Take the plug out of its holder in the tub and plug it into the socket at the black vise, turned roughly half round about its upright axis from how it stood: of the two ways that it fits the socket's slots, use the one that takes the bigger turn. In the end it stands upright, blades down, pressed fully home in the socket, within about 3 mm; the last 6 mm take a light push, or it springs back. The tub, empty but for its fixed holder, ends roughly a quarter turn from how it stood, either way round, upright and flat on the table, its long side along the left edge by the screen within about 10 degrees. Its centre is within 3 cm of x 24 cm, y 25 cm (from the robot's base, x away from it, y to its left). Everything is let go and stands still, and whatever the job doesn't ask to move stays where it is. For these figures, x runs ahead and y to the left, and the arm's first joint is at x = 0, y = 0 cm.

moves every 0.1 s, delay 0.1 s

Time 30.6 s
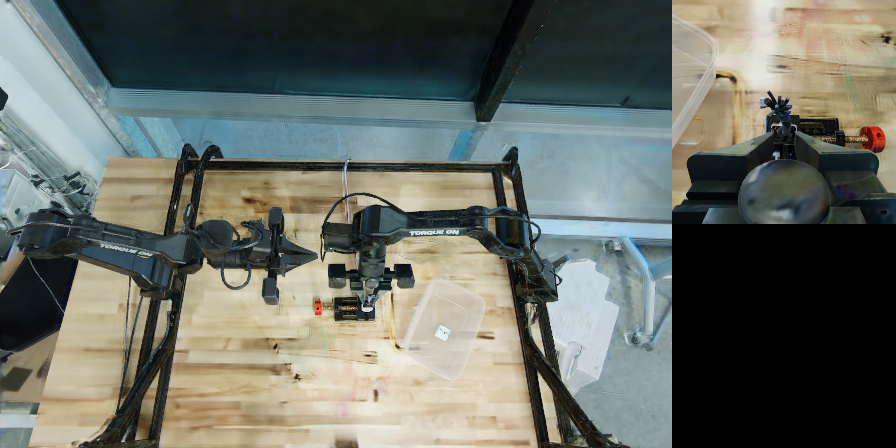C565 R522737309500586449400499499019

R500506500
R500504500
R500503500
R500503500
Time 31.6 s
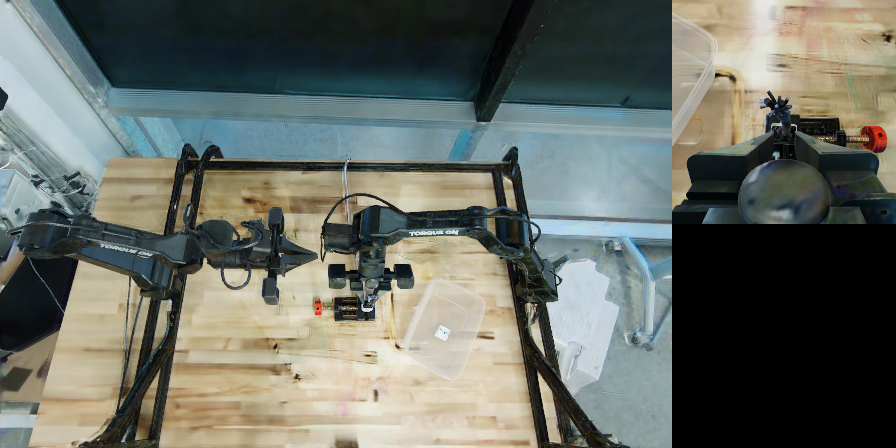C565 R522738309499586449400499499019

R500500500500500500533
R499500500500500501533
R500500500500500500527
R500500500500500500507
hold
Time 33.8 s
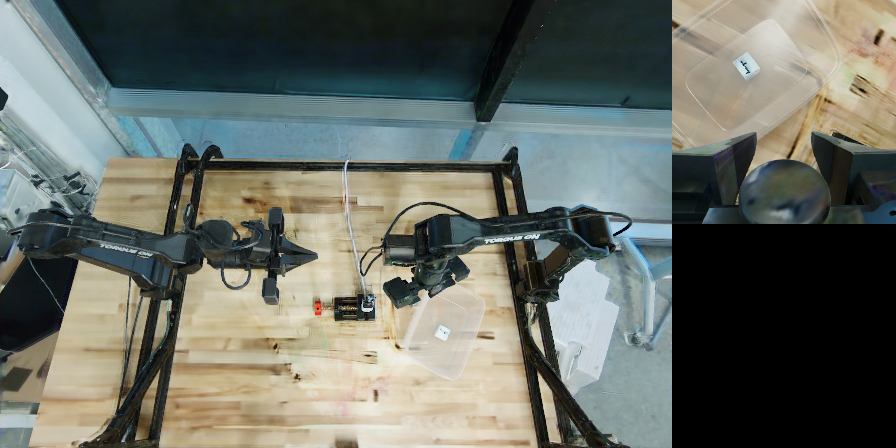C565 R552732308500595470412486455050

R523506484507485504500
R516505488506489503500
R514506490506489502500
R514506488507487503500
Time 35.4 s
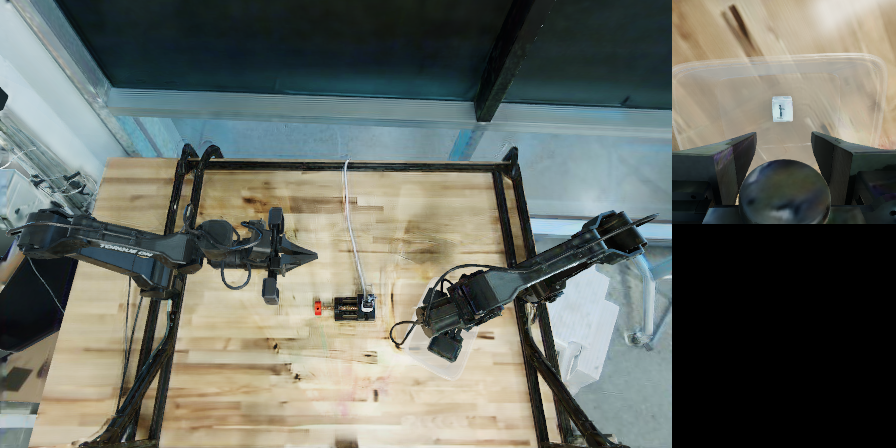C565 R568739296501600496451497413050

R502503497504492500500
R501502499502496500500
hold
hold
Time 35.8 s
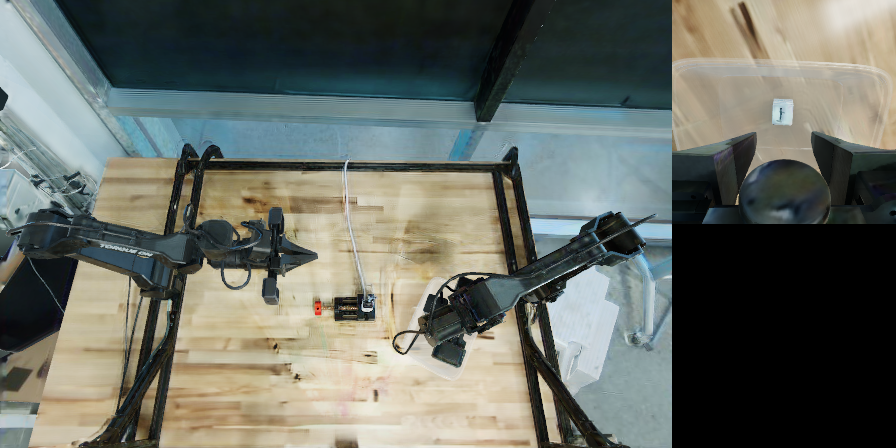C565 R569740295502600500458500409050

hold
R499514500
R498528499
R498533499
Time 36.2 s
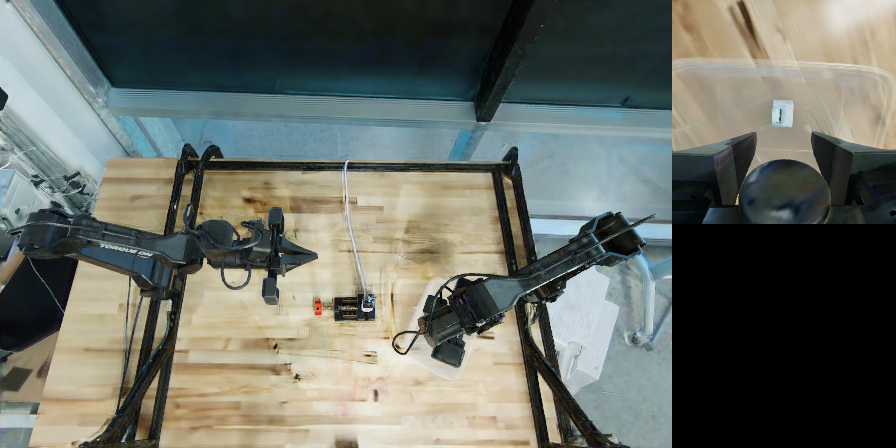C565 R569743295501600500458500409050

R499529499
R500518499
R500513500
R500514499
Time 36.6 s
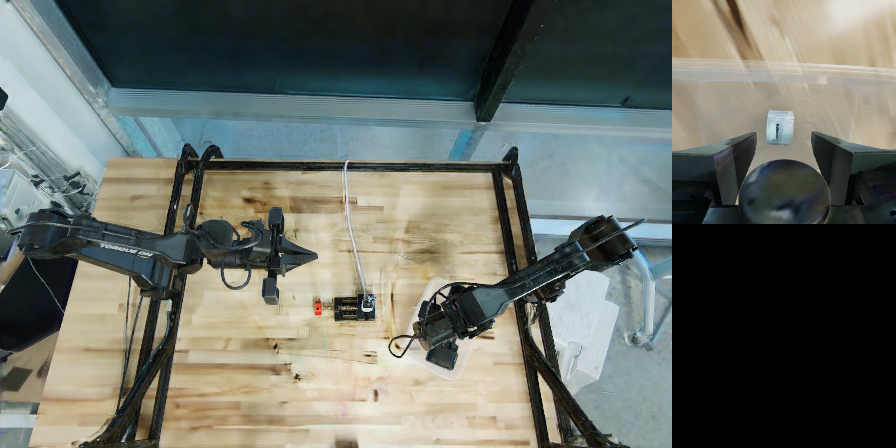C565 R568753295501600499459500409050

R500512500
R500508500
R500503500501500500460
R501502500501500500460
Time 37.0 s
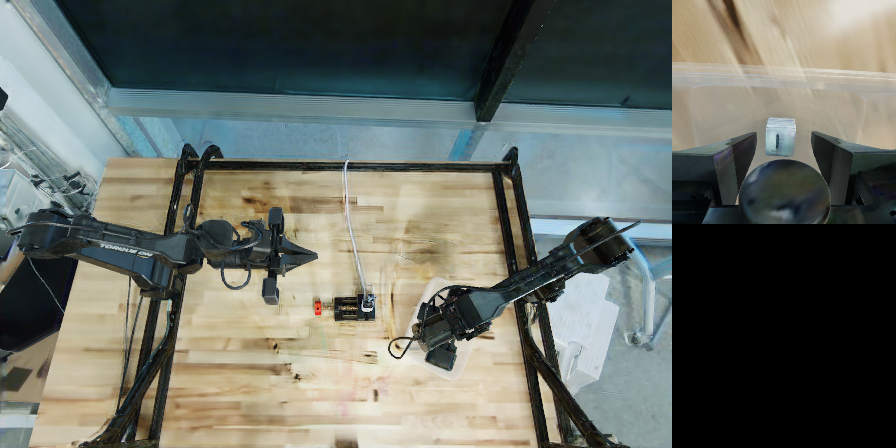C565 R568756295501600500459500409044

R500500500500500500463
R500500500500500500476
R500501500500500500476
R500501500500500500476
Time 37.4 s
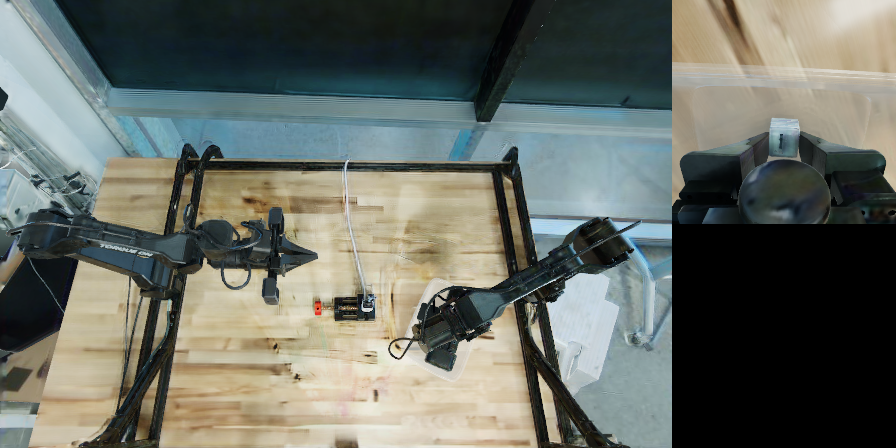C565 R568757295501600500459501409026

R500496500
R501491500
R502485500
R503482500
R502489500
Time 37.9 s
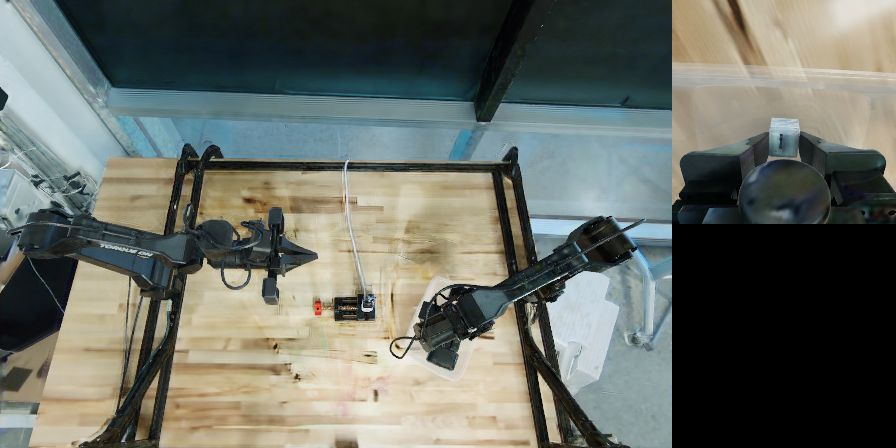C565 R569753295501600501459501409026

R500495499
hold
hold
hold
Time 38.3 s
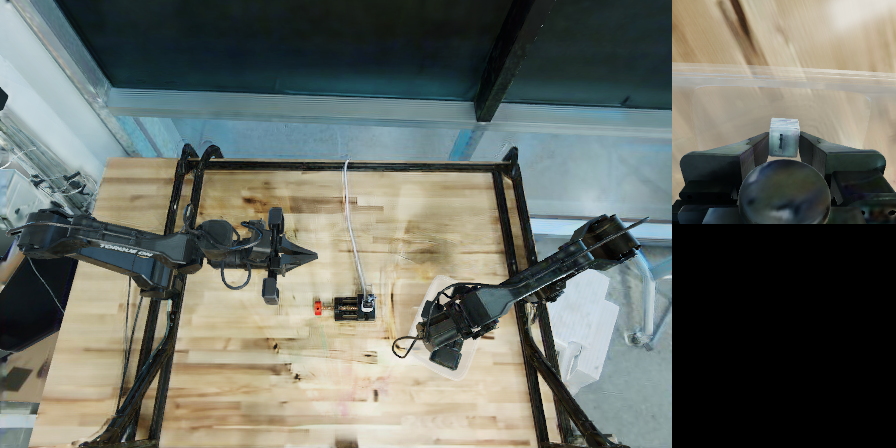C565 R570751295501600500459501409026

hold
R497498488500506500490
R496496476499512500490
R496496468499516500490
R495496466499518499490
R495497467500520499490
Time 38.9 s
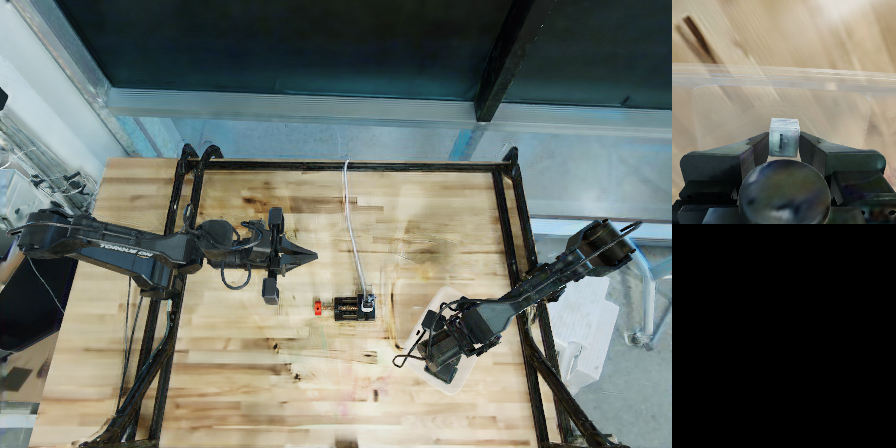C565 R568750285501600500445501417026

R495498468499520499490
R496500470499520500490
R496501472499519500490
R497501475500519499490
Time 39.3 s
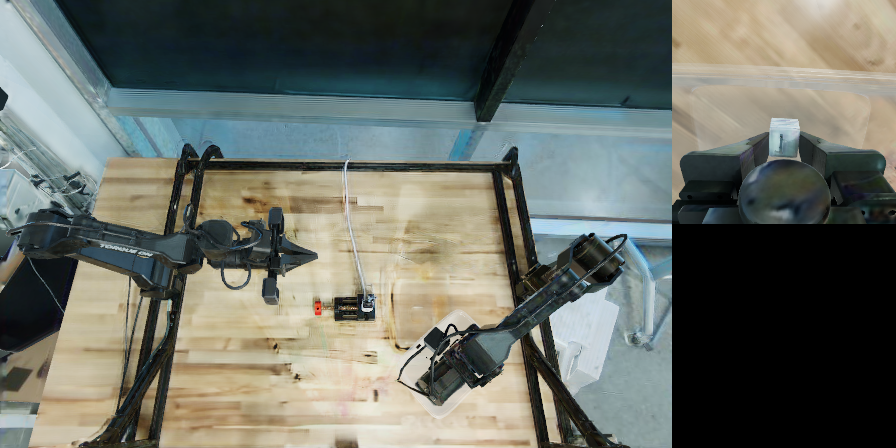C565 R566749273501600500424501435026

R497502476500519499490
R497504478499520499490
R498506480499520499490
R498504489500512500490
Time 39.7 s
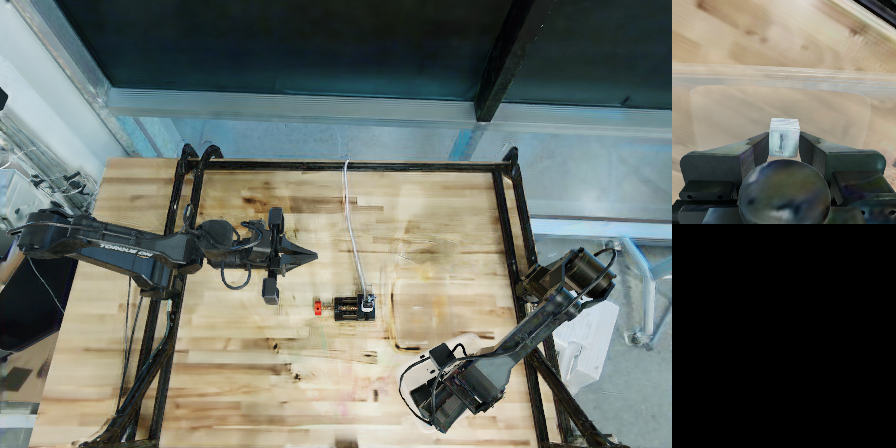C565 R565751263501600500409501458026

R499504491500511500490
R500506490500513499490
R499505492500512499490
R500506494499511500490
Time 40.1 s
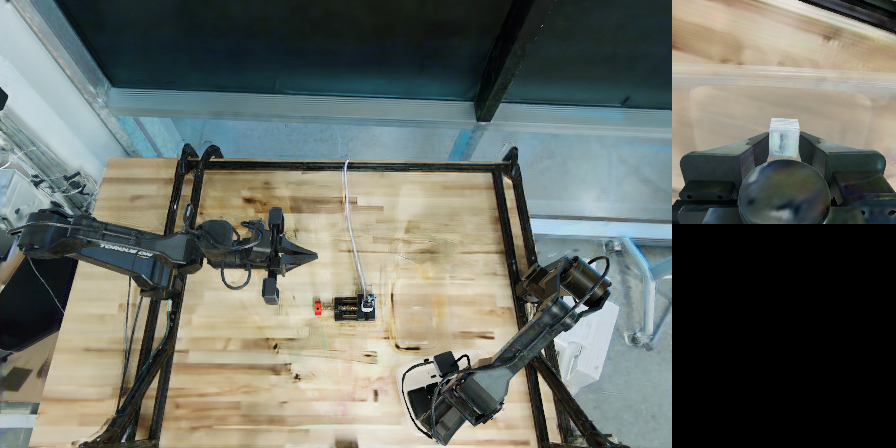C565 R564752259501600500403501475026

R499506496499512500490
R500506496500513499490
R500504497500507499490
R500504498500506500490
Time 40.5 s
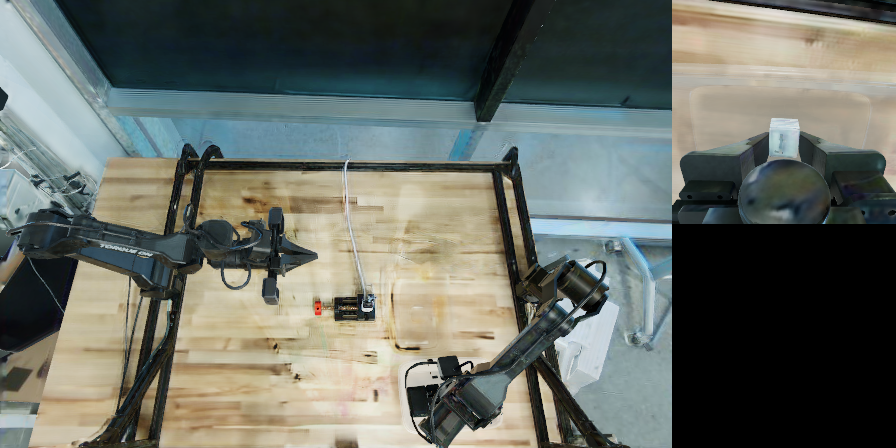C565 R564754258501600500400501490026

R500505499500508500490
R500506499500509500490
R500505499500505499490
R500505500
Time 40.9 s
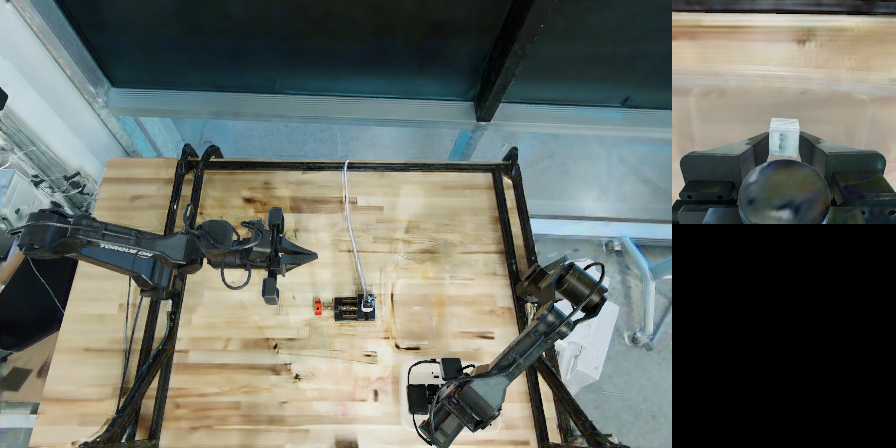C565 R564756257501600500400501500026

R500503500
hold
R501502501
R501502501
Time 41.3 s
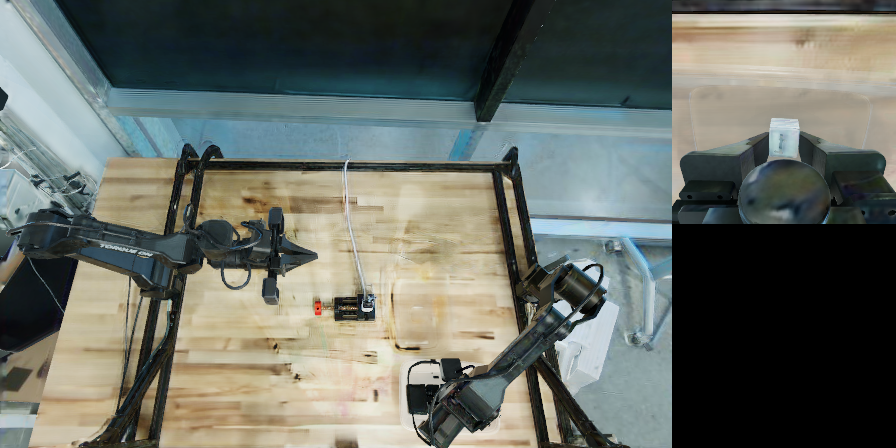C565 R564757257501600500400501501026

hold
R501501501500500500526
R501500501500500500526
R500500500500500500522
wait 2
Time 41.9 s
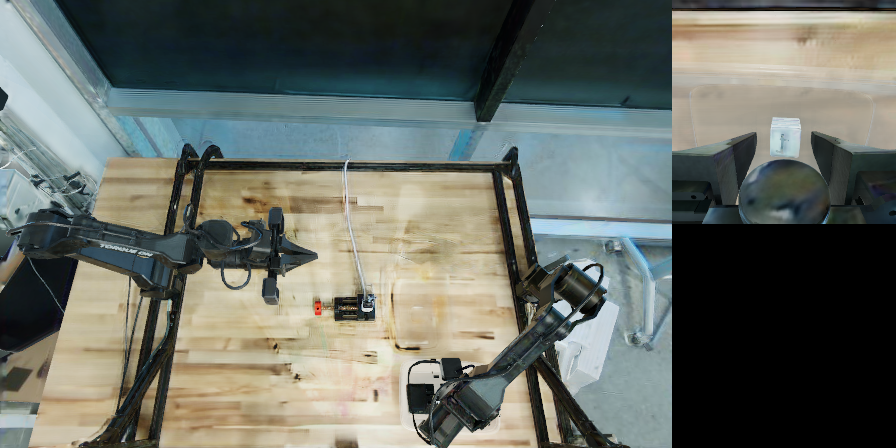C565 R564757257501600500400501501050

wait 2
R500490500
R500480501
R500465502
R500456504
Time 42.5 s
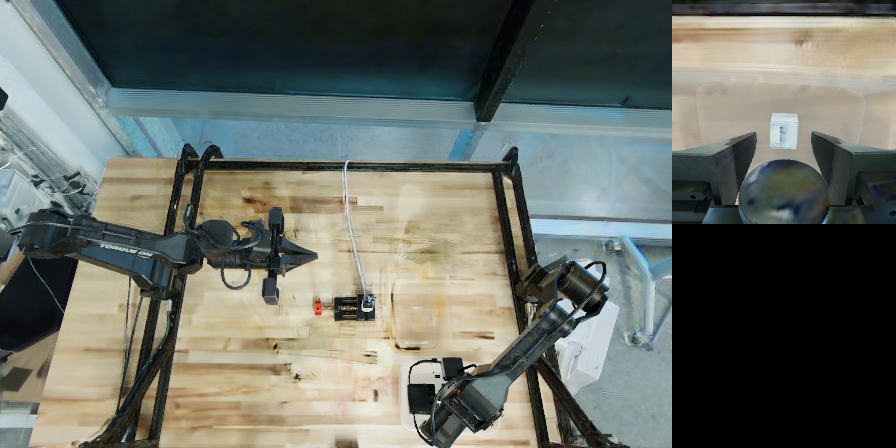C565 R564752257501600500400501501050

R500451512
R500452519
R499460523
R500467523
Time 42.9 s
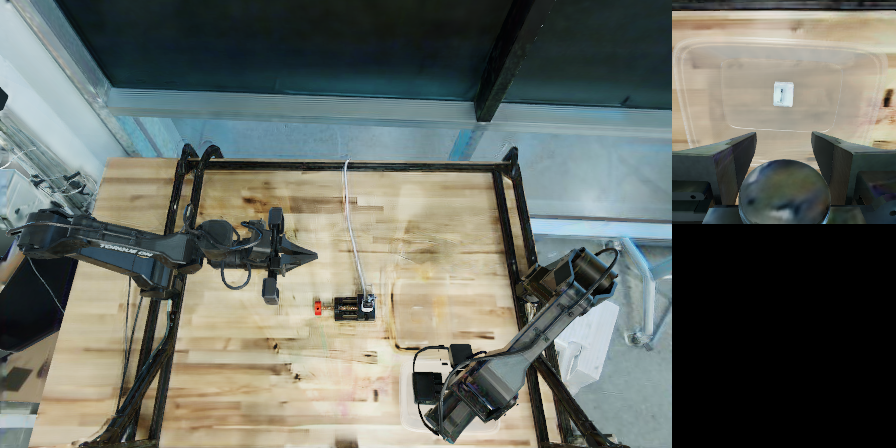C565 R563733262501600500400501501050

R500483514
R500494505
hold
hold
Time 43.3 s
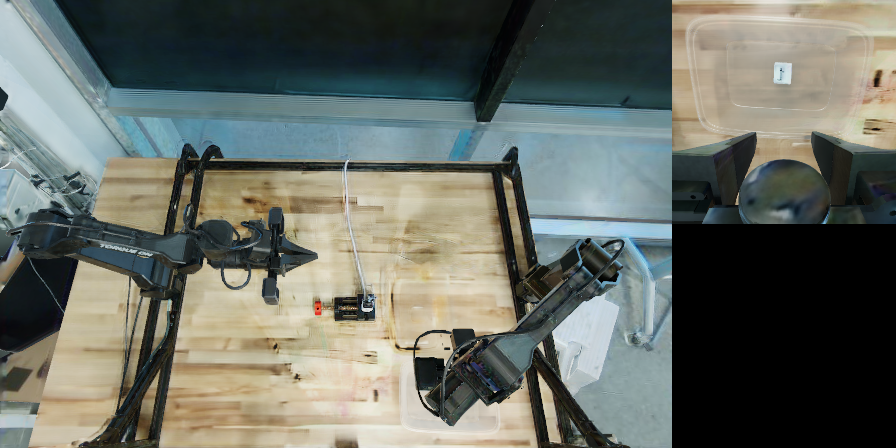C565 R563727267501600499400501500050

hold
hold
hold
hold
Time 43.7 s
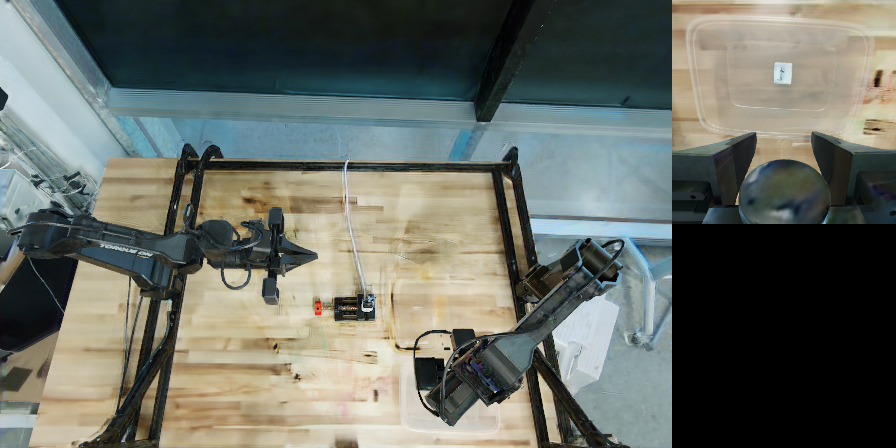C565 R563727267501600499400501500050

hold
hold
hold
hold
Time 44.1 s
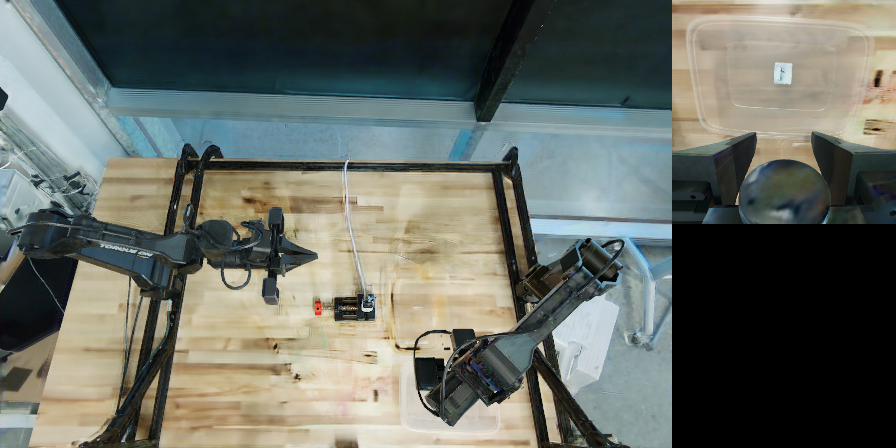C565 R563727267501600499400501500050

hold
hold
hold
hold
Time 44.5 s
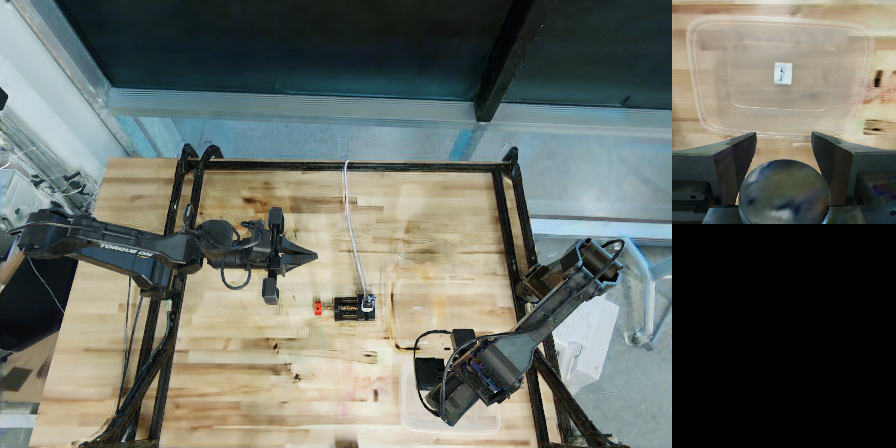C565 R563727267501600499400501500050

done
